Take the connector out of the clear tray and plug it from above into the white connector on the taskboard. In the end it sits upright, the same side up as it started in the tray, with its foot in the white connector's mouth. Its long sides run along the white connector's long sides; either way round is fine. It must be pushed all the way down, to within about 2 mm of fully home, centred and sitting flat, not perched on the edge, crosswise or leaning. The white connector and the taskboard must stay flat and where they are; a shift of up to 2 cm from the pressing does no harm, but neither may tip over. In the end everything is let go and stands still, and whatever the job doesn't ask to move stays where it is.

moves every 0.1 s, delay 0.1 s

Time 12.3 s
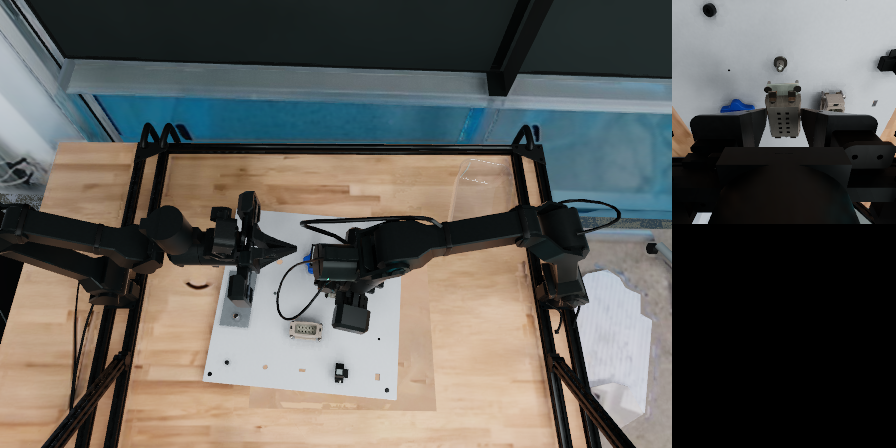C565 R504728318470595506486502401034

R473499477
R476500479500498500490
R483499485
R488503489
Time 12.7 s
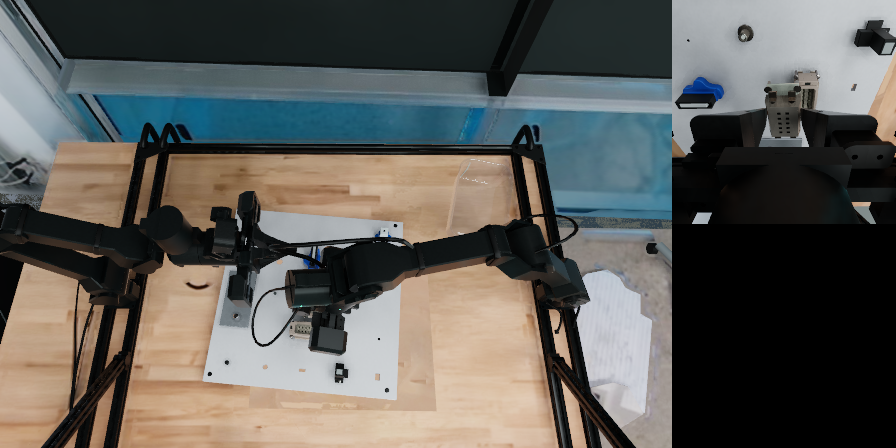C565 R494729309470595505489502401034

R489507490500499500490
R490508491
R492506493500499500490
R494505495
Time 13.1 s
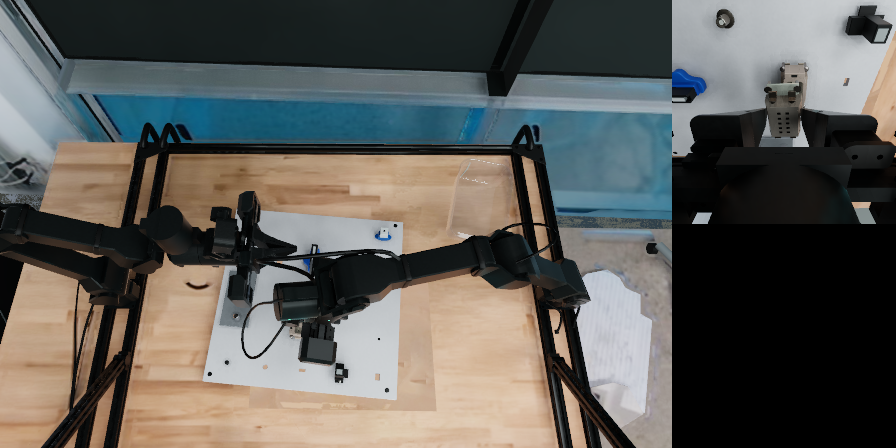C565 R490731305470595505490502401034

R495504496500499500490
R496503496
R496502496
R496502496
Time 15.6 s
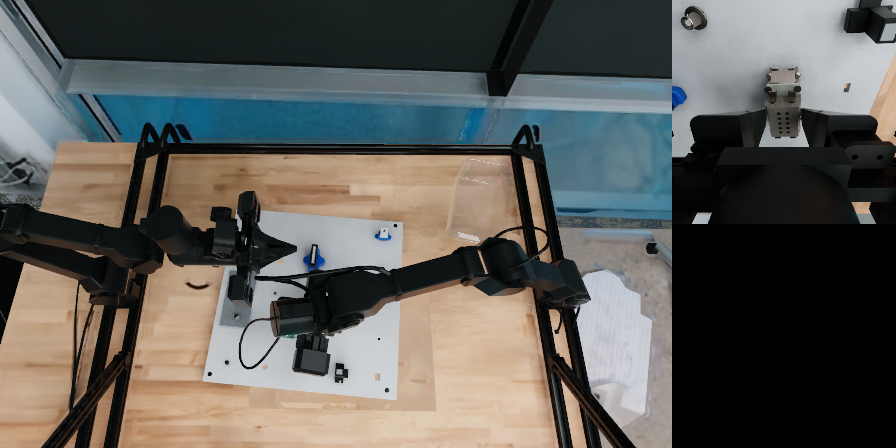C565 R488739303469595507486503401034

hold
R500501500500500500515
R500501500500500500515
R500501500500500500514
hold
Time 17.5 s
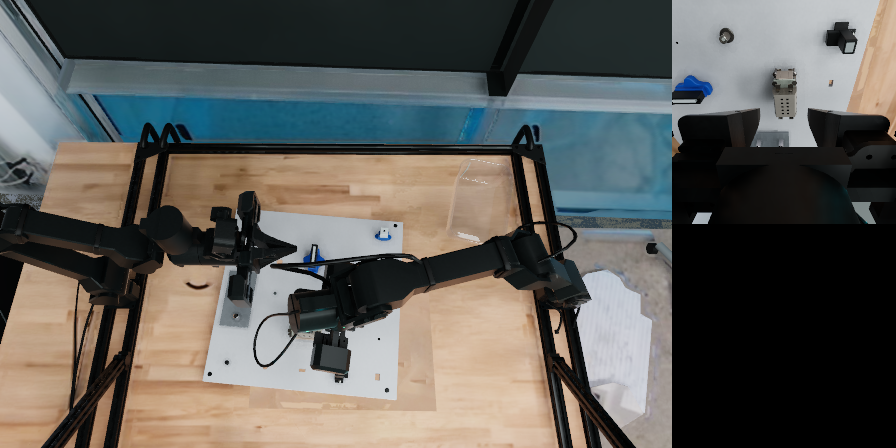C565 R496723301469595507487503401047

hold
hold
hold
hold
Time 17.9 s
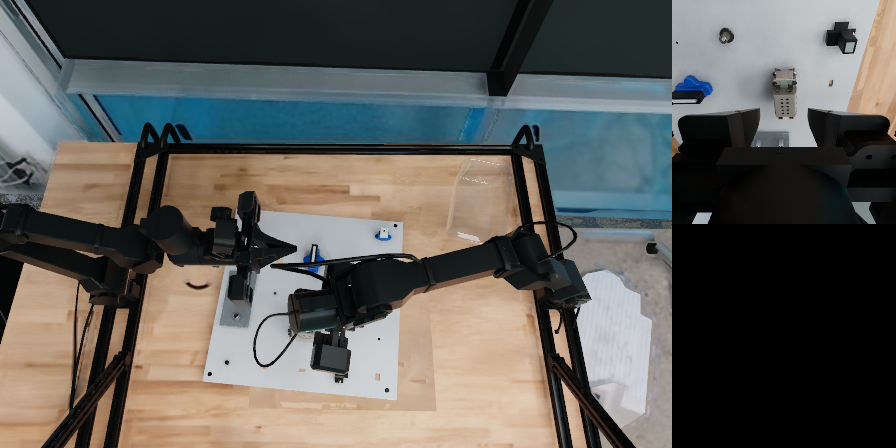C565 R496723301469595507487503401047

hold
hold
hold
hold
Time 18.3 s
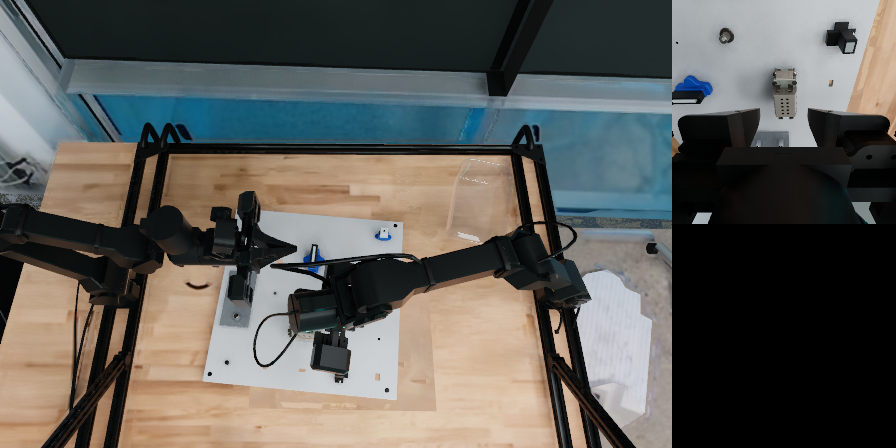C565 R496723301469595507487503401047

hold
hold
hold
hold
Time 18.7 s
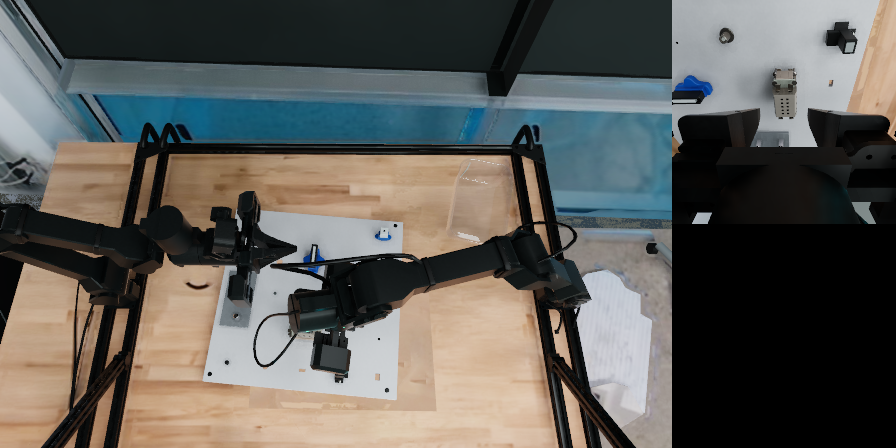C565 R496723301469595507487503401047

done
